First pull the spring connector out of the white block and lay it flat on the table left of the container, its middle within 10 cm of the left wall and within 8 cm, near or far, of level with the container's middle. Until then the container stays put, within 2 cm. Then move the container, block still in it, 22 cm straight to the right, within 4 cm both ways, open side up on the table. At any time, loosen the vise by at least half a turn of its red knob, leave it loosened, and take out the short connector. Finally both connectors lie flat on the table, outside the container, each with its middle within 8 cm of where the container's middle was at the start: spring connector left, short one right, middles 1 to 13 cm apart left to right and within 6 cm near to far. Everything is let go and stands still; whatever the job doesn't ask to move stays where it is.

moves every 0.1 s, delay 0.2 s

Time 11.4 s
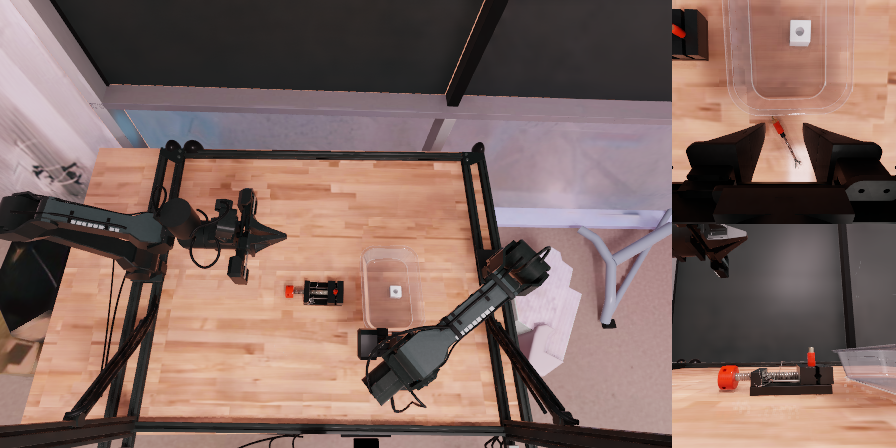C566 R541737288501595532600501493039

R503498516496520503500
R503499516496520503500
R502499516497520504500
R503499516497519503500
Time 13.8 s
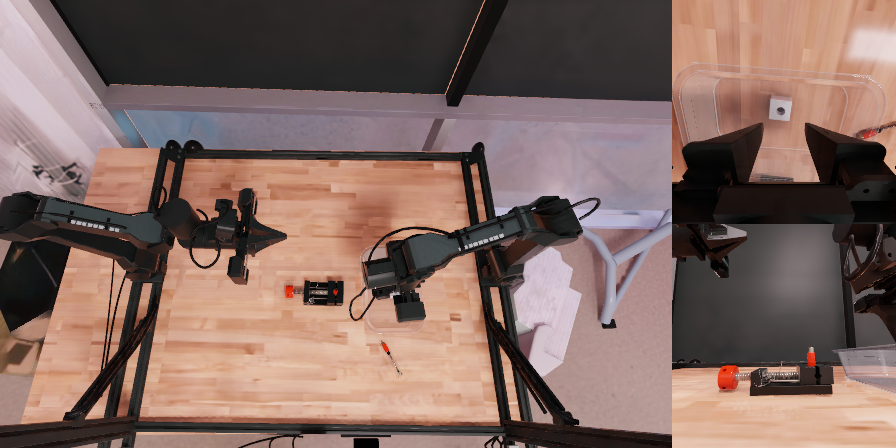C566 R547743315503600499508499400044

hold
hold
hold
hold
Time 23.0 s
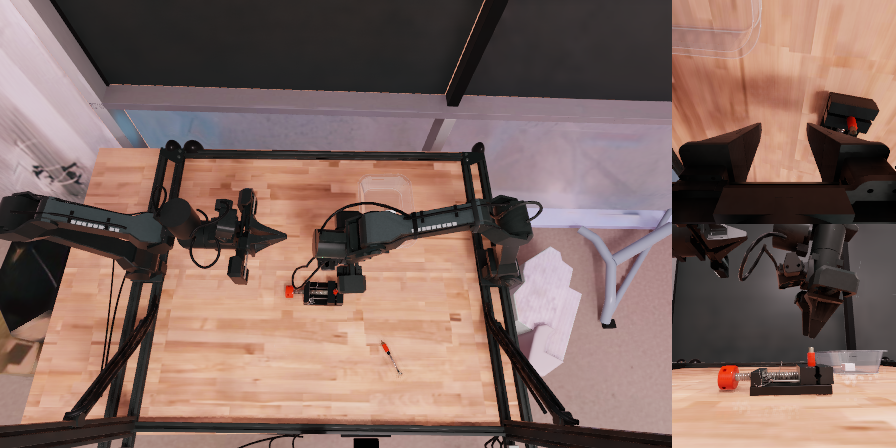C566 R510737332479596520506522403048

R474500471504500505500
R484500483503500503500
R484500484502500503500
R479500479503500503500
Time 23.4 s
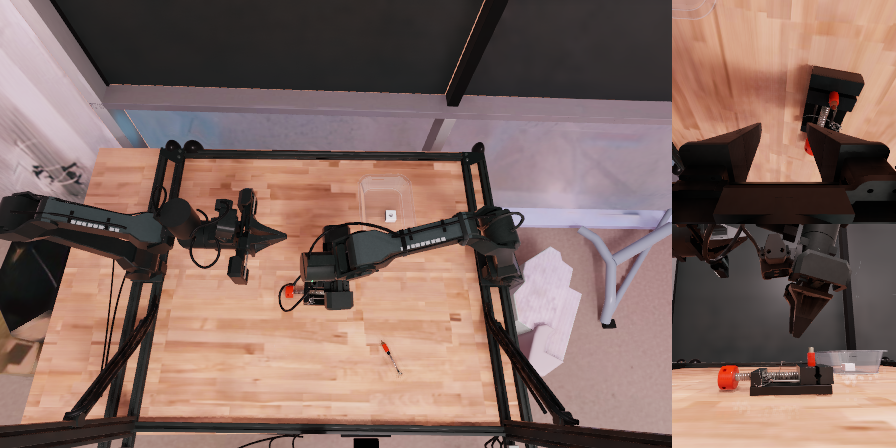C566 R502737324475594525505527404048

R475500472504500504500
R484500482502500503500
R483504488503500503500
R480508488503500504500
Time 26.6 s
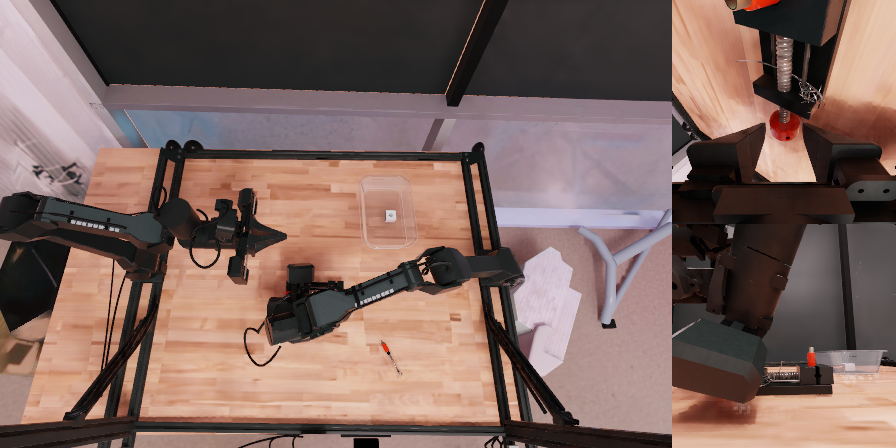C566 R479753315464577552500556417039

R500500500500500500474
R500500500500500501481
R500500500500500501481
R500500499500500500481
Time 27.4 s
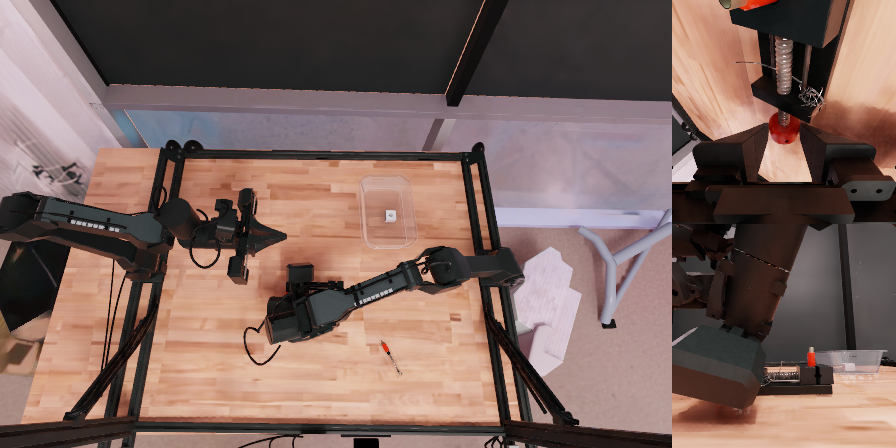C566 R479753315464582544500547412032

R500501498479499500490
R500501498479499500490
R500501498478499499490
R500501498478499499490
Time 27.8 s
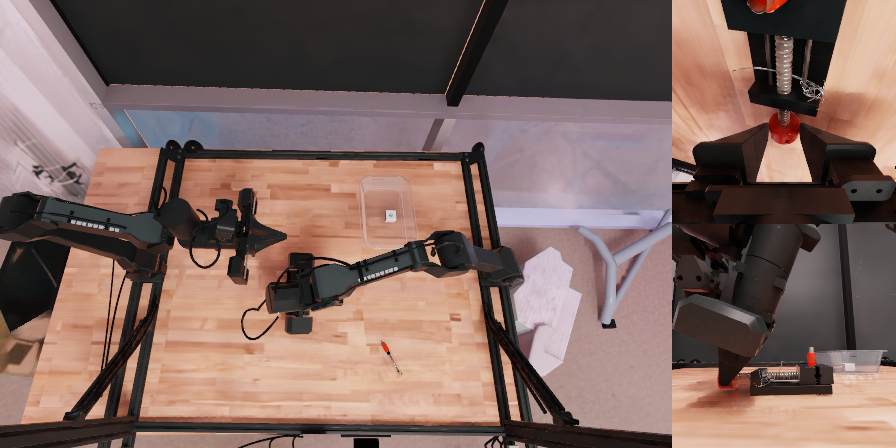C566 R479754315463591519500520402032

R500501498478500500490
R500501499478500500490
R500501499479499500490
R500501498479499500490
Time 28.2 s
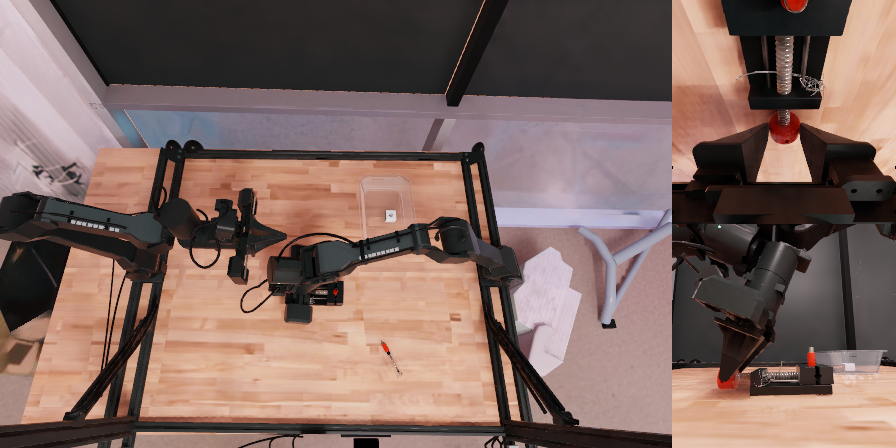C566 R479754314463592491499490401032

R501500498479500499490
R501501498478499499490
R500500499478499500490
R500500498478499500490
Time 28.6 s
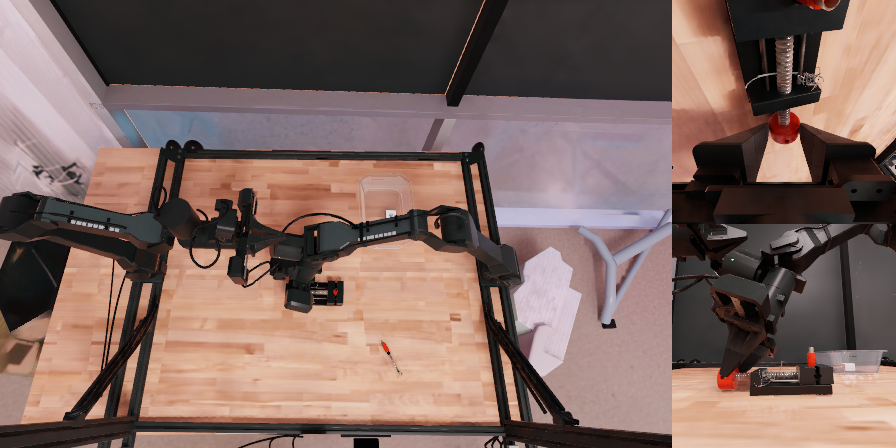C566 R479754314463586464499461408032

R500501498488500500490
R500501498496500500490
R500500498
hold
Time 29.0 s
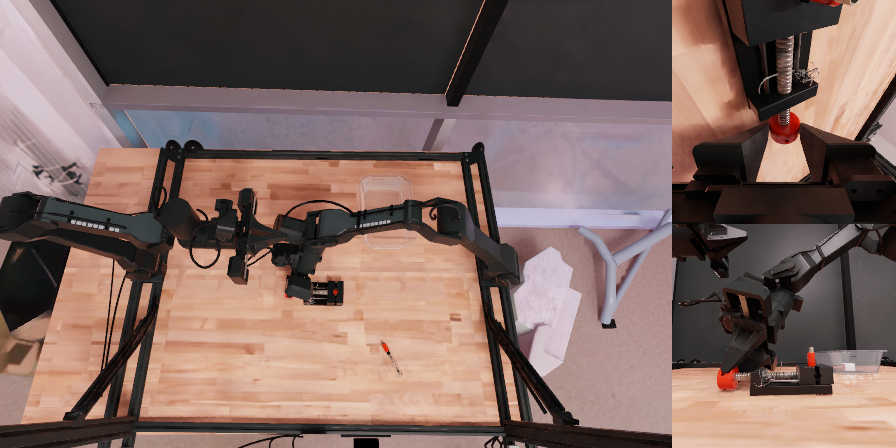C566 R479753313462577449499445417032

R501501498
R501501498
hold
hold
hold
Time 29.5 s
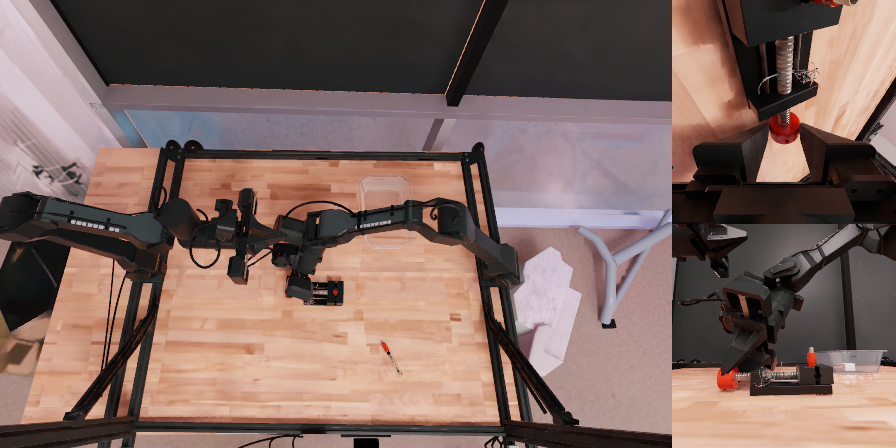C566 R479753313462577449499445417032

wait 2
R500501500508500500514
R500501500517500500507
R500501500522500500505
R499499503522501500500
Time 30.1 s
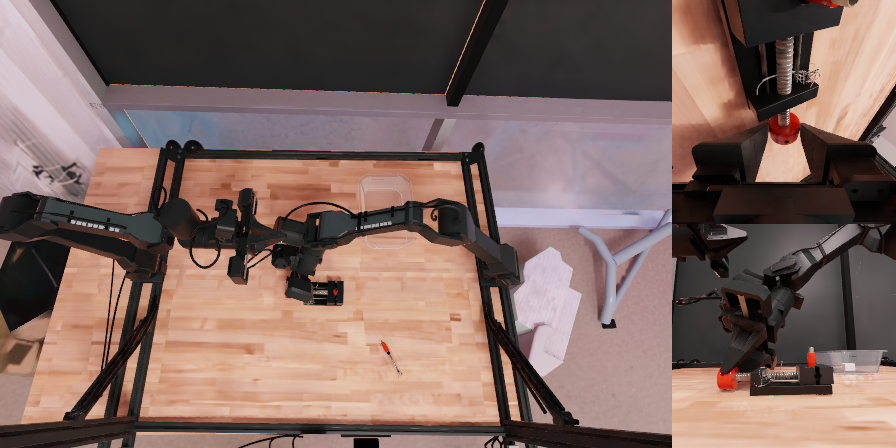C566 R479754312463582457500454411041

R499499504521501500500
R499498504521501501500
R499498503521501501500
R499498503522501501500
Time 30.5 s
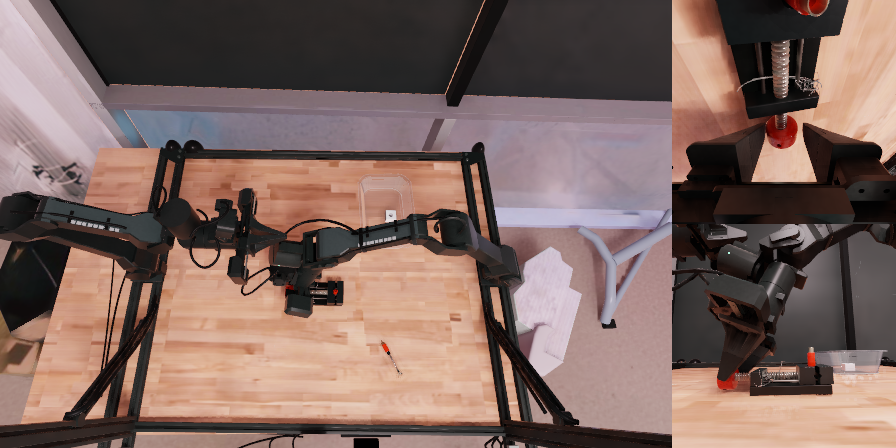C566 R479755313463592483500482402039

R499497503522501500500
R500499504522501500500
R499498504521501501500
R499498503521501501500
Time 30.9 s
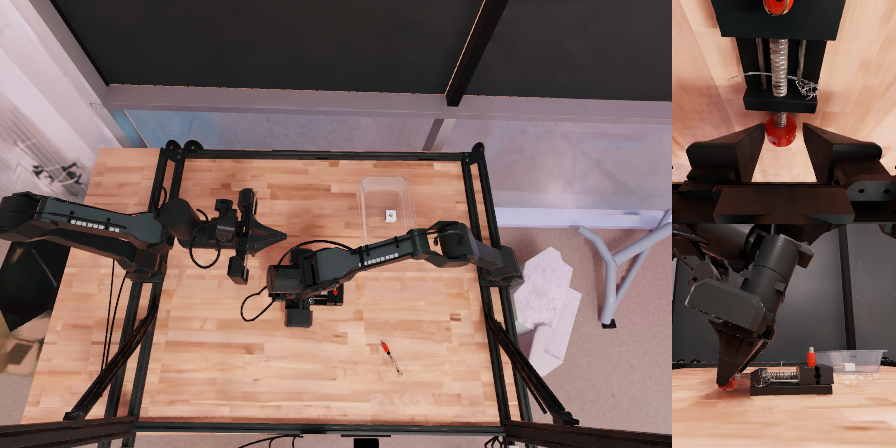C566 R479754314464593511500512401039

R499497503521501500500
R499497503522501500500
R500498503522501500500
R500498503521501501500
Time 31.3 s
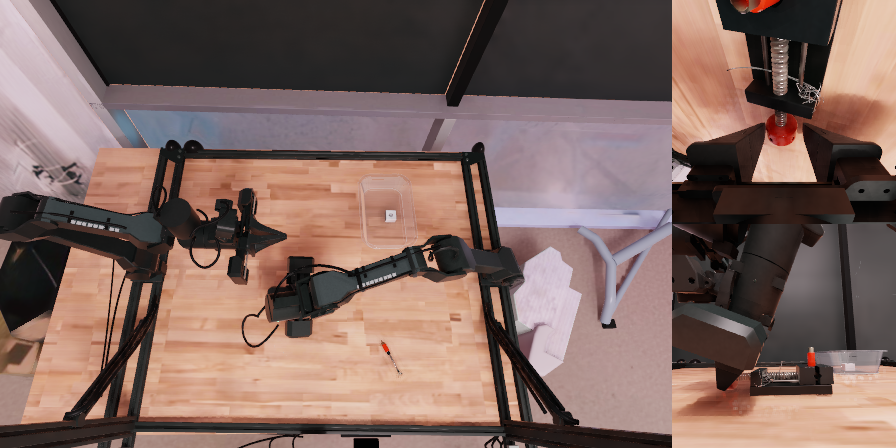C566 R479754315464585538500540409039

R499498502512500501473
R499498502504500500473
R499499502500501500481
R499499501500501500481
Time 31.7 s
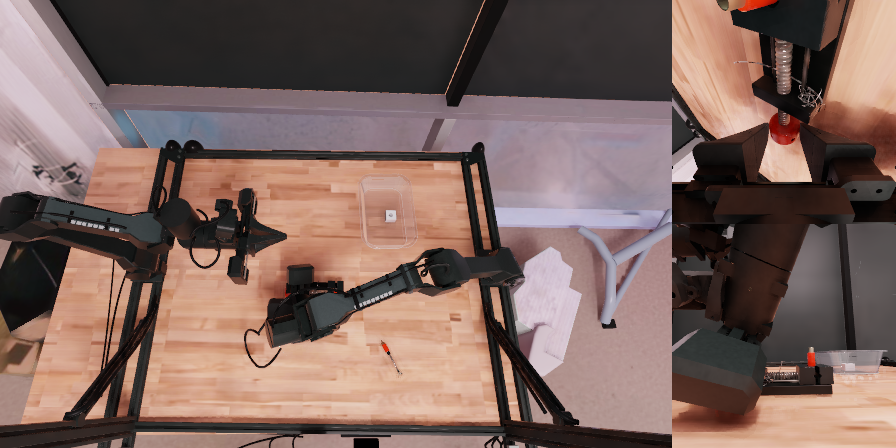C566 R479753315464576553500557418032

R499500501500500500481
R499499501491500500490
R499500501483500500490
R499500500478500500490
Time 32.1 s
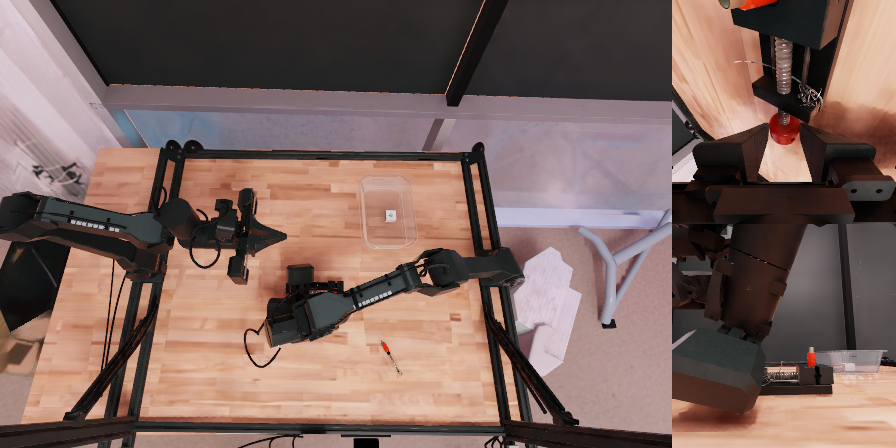C566 R479753315464578551500555417032

R500501500478500500490
R500501500478500500490
R499501499478500500490
R499501499478499500490
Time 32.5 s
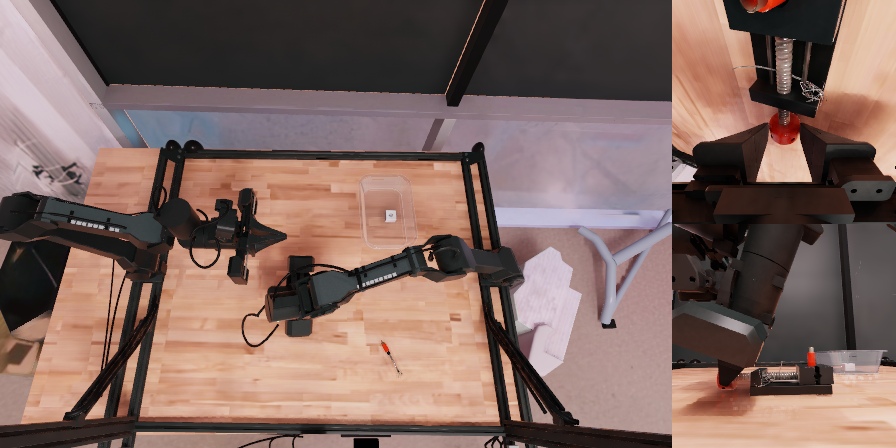C566 R479753315464590526500527404032

R499500500479500501490
R500501500479500500490
R500501500479500500490
R500500499478499500490
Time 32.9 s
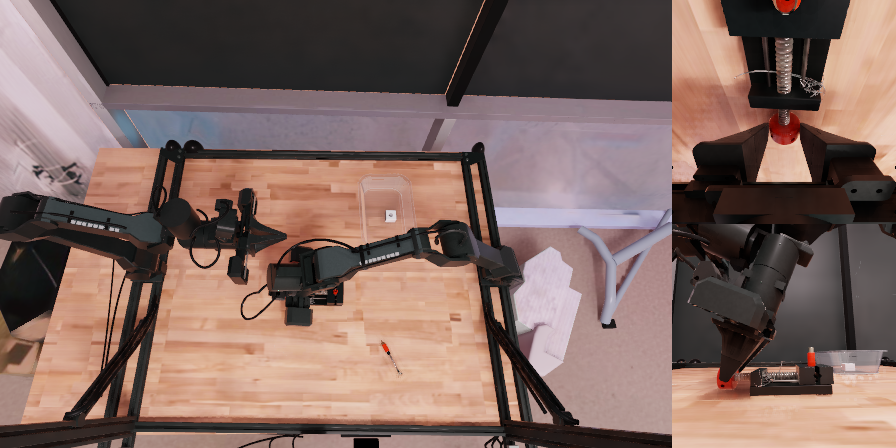C566 R479753314463593499499498400032

R500501499478499500490
R500500499478499500490
R500500498478499500490
R499500499479499500490
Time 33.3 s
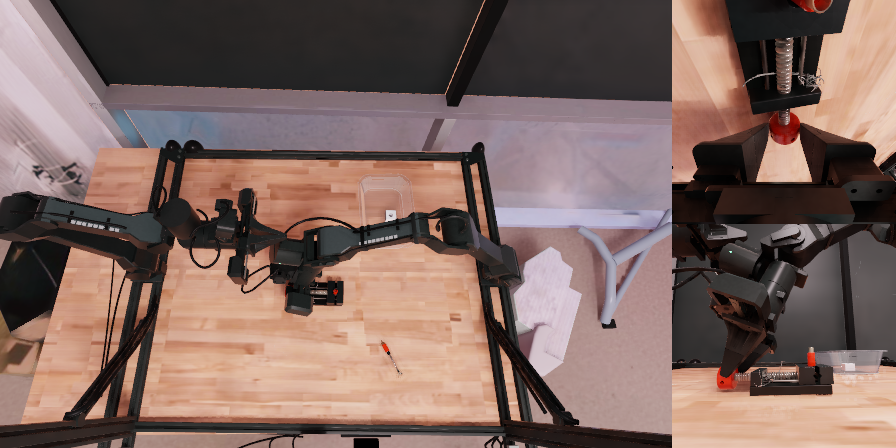C566 R479753314462588471499468405032

R499500498479499500490
R500500499496500500514
R500501500513500500507
R499501500521500500505
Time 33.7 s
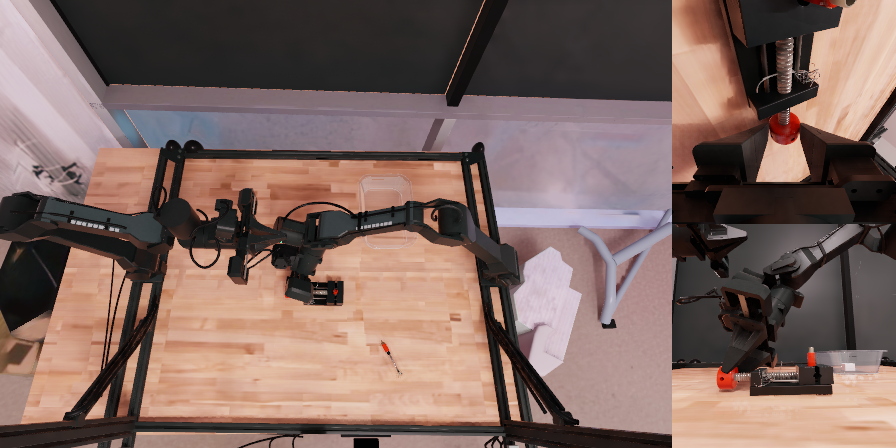C566 R479753313462578451499447416033

R499499503521501500500
R499498503521501501500
R499498502522501501500
R499498503522501501500
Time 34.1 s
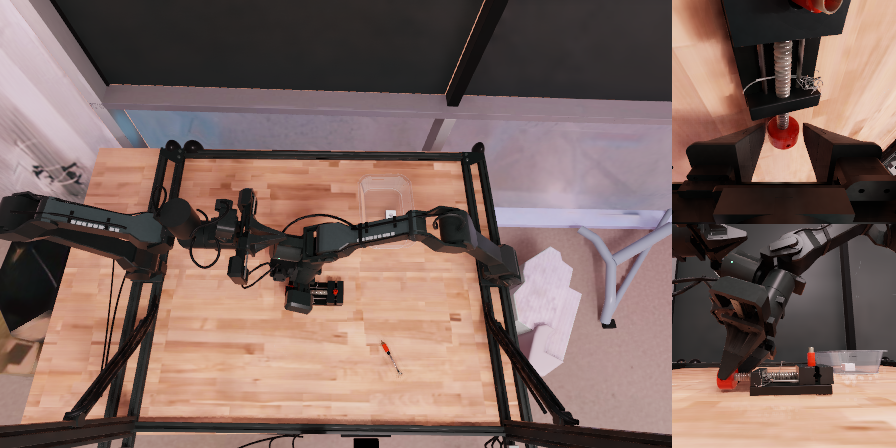C566 R479755313463590476500475403039

R499498504522501500500
R500499504521501500500
R500499504521501500500
R499499503521501501500
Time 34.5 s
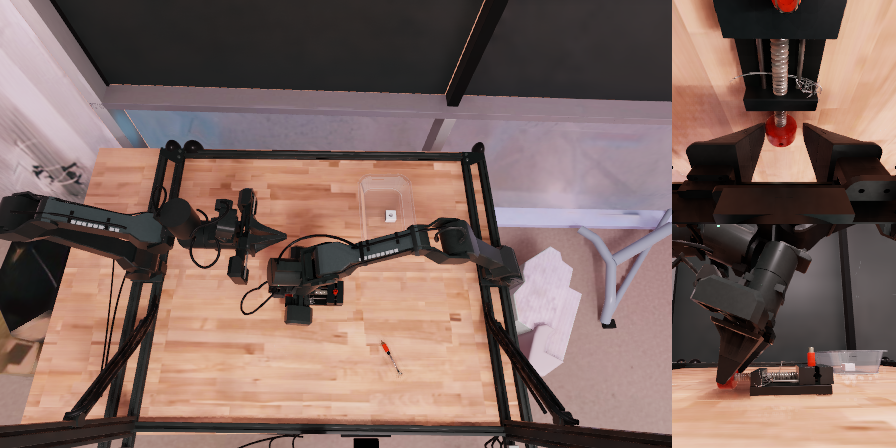C566 R479754314464593504500504400039

R499498503522501501500
R499498504522501501500
R499497504521501500500
R499497503521501500500
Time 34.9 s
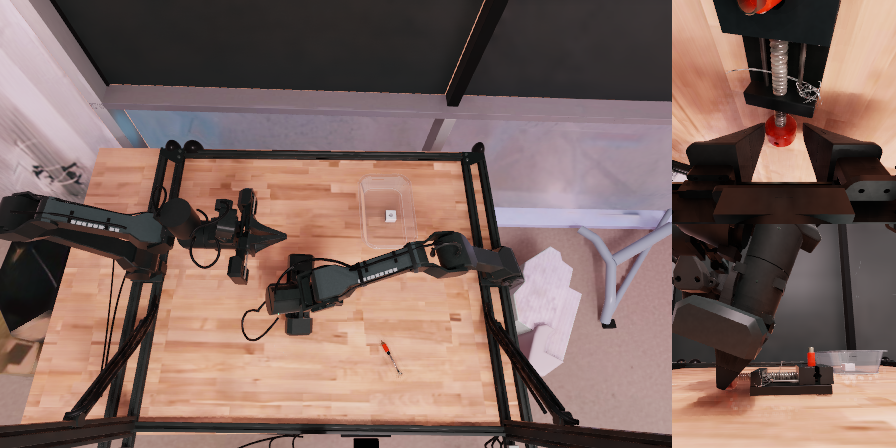C566 R479754314463588531500534406039

R500497503522501500500
R500498503513501501473
R500499502504501501473
R499500501499500500481
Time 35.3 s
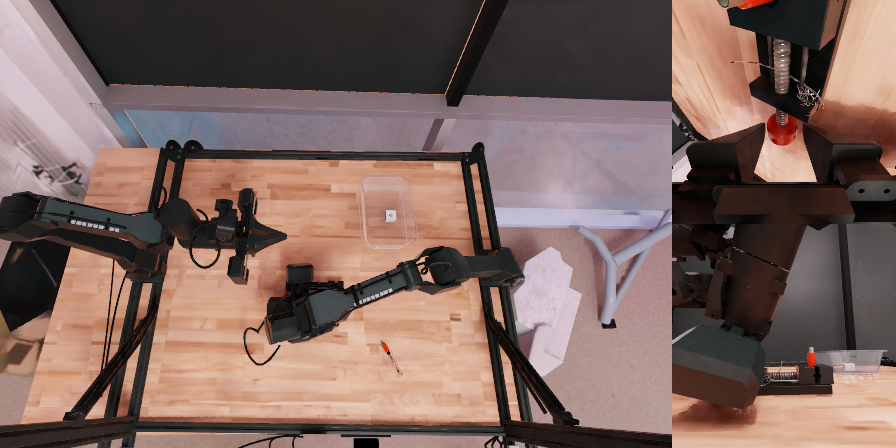C566 R479753315464576554501558419032

R499499501500500500481
R499499501500501500481
R499500500491500500490
R499500501482500501490
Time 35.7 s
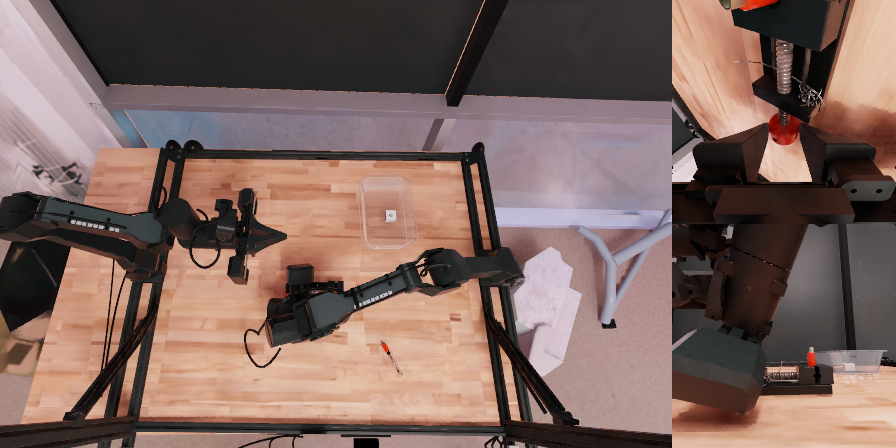C566 R479753315464576553501557418032

R500501501478500500490
R500502500478500500490
R499501500478500500490
R499501500478500500490
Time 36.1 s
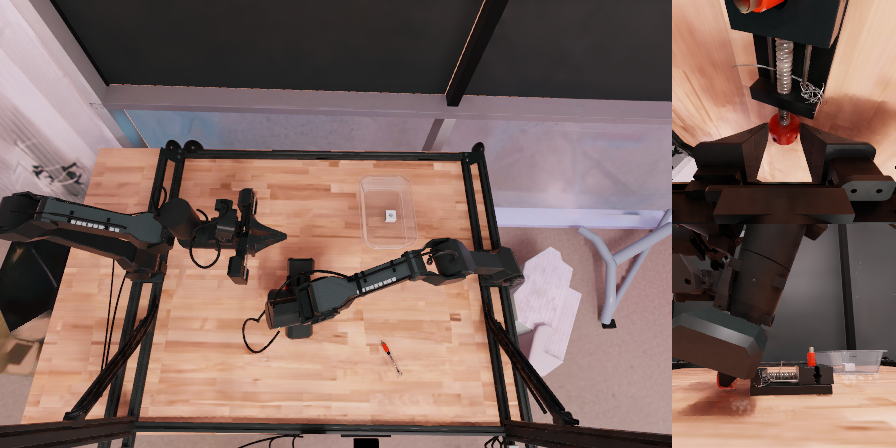C566 R479753315463587532500535406032

R499501499479500500490
R500501499479500500490
R500501499478499500490
R500501499478499500490
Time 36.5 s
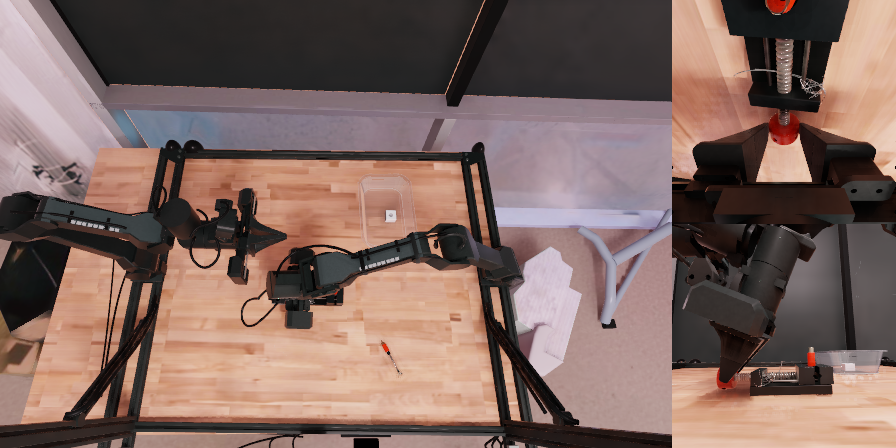C566 R479753315463593505499506400032

R500501499478499499490
R499501499479500499490
R500500499479500500490
R500501499479500500490
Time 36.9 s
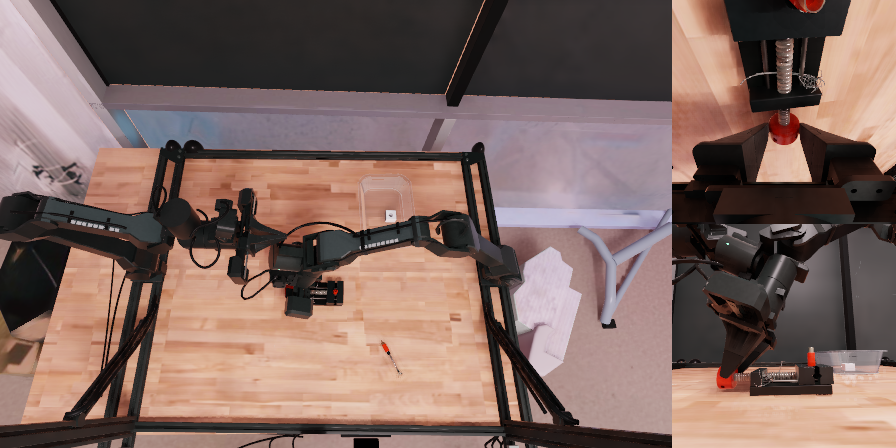C566 R479753314463590477499475403032

R500501499478499500490
R500500499478499500490
R500501499487499500490
R500501498496500500490
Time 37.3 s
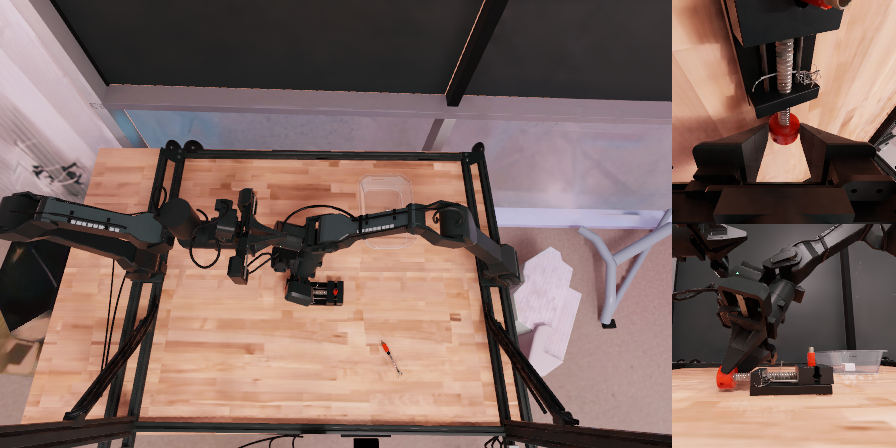C566 R479753314462579452499447415032

R499500498
hold
hold
hold
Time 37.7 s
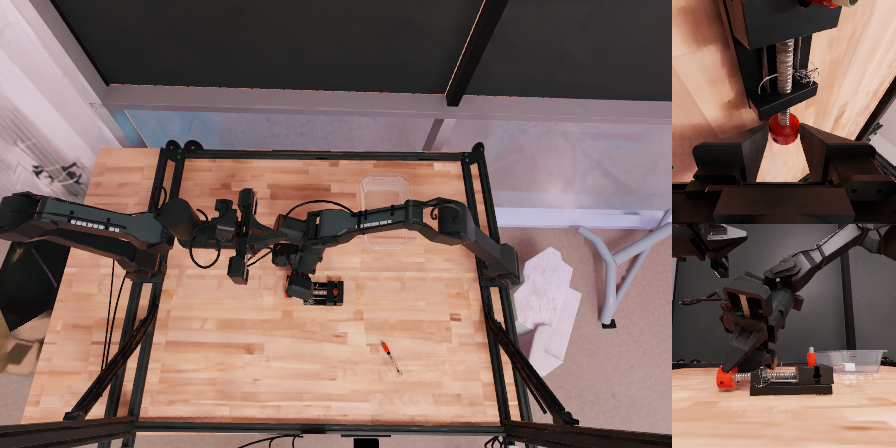C566 R479753314462577449499444417032

R500501499500499500514
R499500499500500500508
R499501499500500500506
hold
R499499503
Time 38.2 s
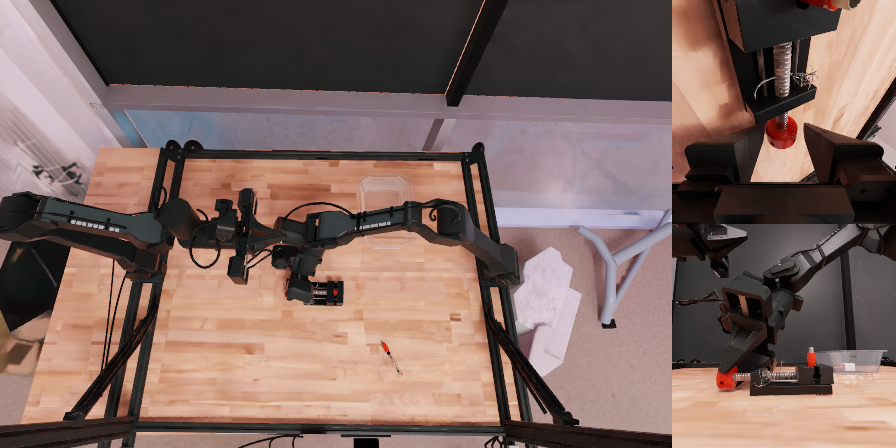C566 R479754312463577448500444417040

R500499502
R505491506
R510483511
R511482510505505503500
R509485505509510507500
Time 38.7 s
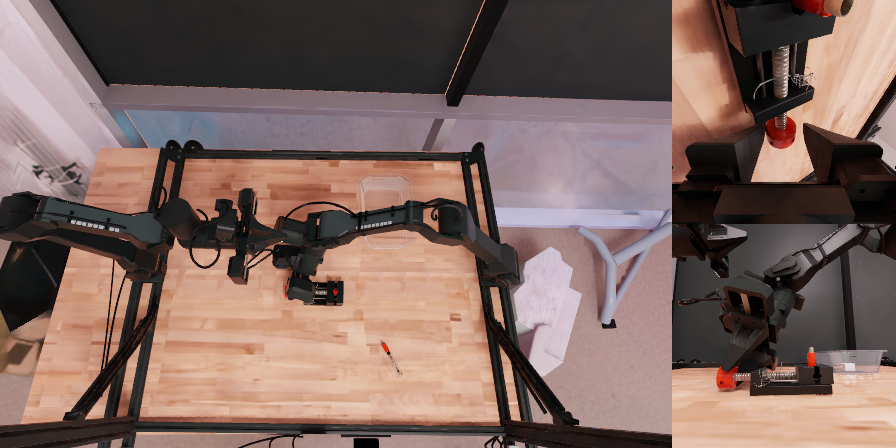C566 R481751314463577449500444417040

R509489501512513509500
R510489501512514510500
R510488501513514510500
R511488500512514509500
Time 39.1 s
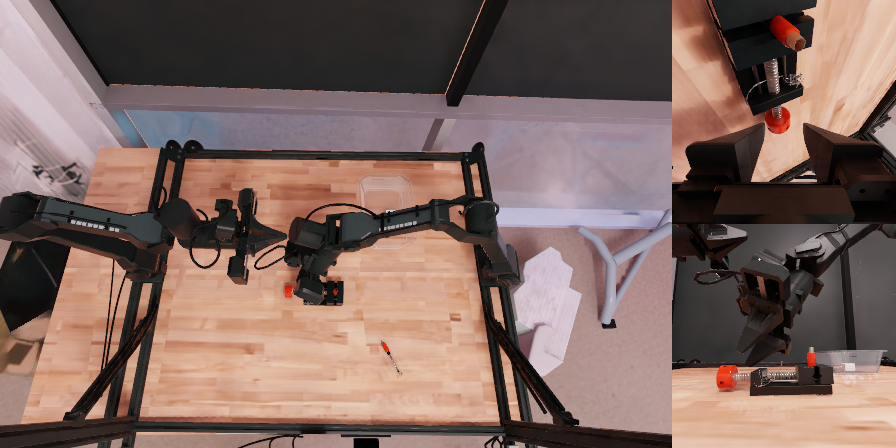C566 R484746315450579464494455411040

R511489500512514509500
R511490501512514510500
R512491501512514510500
R513493501512514509500
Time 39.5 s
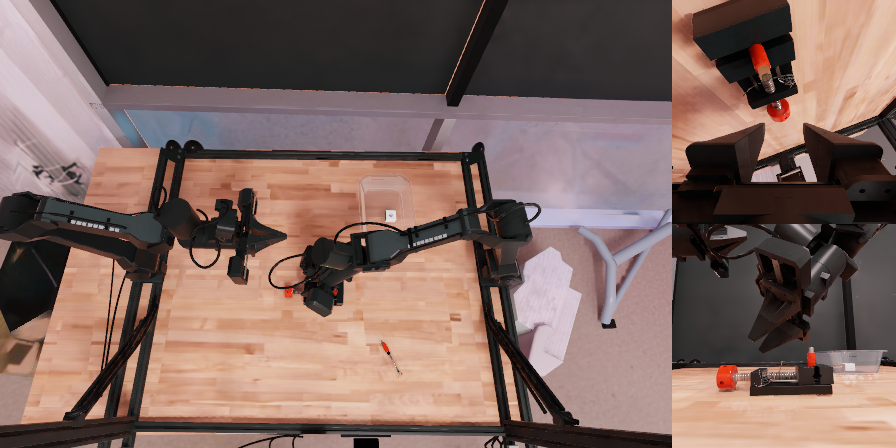C566 R489742314436576488482470406040

R513492501512514510500
R514494502513514510500
R515497503513514510500
R515498502512514509500
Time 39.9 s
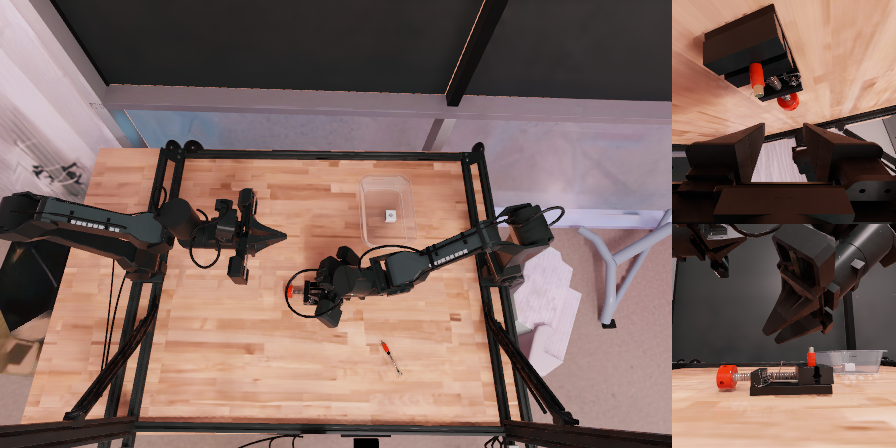C566 R495739314426565517466486407040

R516499503512514510500
R516500503512514510500
R516502503512514509500
R514504503512514509500
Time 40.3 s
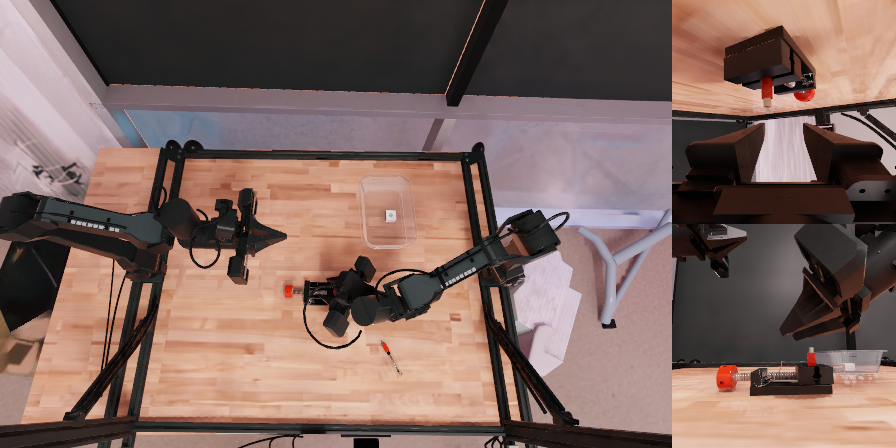C566 R500739314423552538453495412040

R511512502508509506500
R507519502504504503500
R503518502501502501492
R501514502500501501492
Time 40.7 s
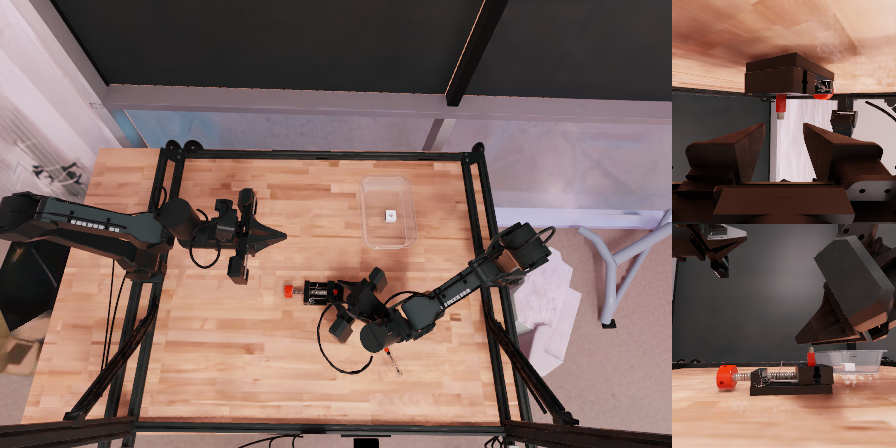C566 R505744315426538555441502419040

R500506501500500501464
R500502502500501500468
R499499502500501500481
R499499501500500500492
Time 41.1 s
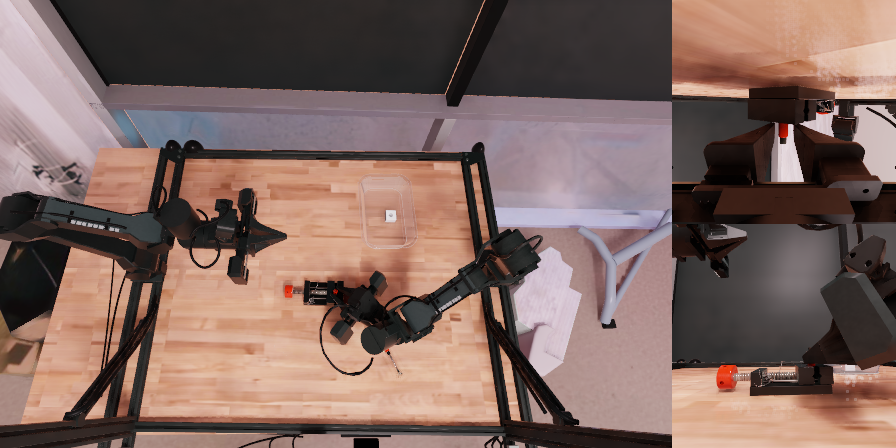C566 R506747315426537556441502420015

R499499501500500500492
R500499501500500500492
R500492501
R499483501
